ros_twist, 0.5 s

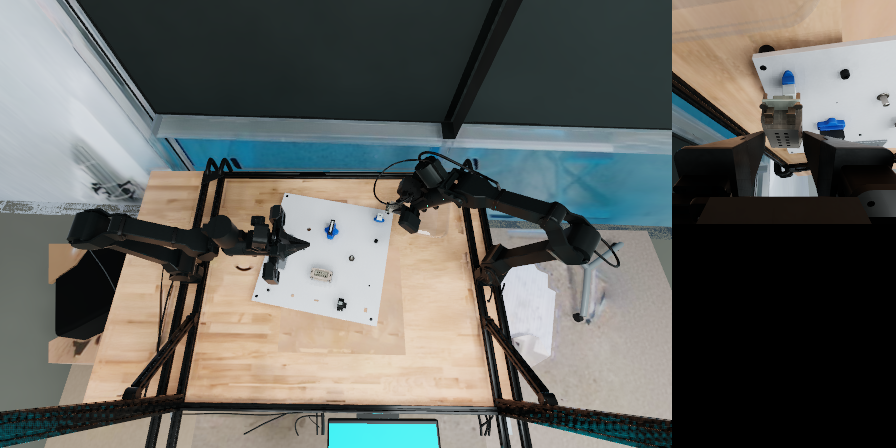R 284 -176 144, 58 -19 -79, 32 95 1, 33. Camera 455 297 1025, 2 -42 -91, -100 -2 -1

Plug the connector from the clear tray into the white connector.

twist: {linear: {x: 0.095, y: 0.085, z: 0.000}, angular: {x: 0.01, y: 0.00, z: 0.06}}
gripper: {position: 0.000}
